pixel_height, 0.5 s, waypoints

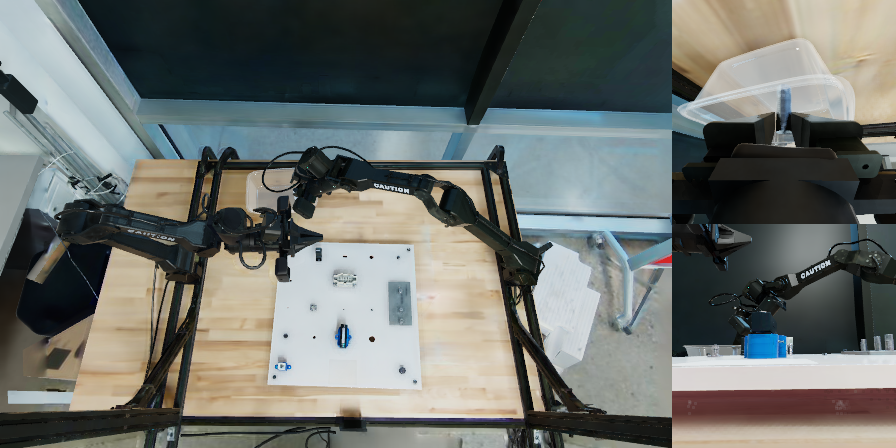R -119 986 565, -67 72 19, -29 -1 -96, 16. Camera 1046, 0 91 42, 100 0 0

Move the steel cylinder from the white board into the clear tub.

R295192057501500502484
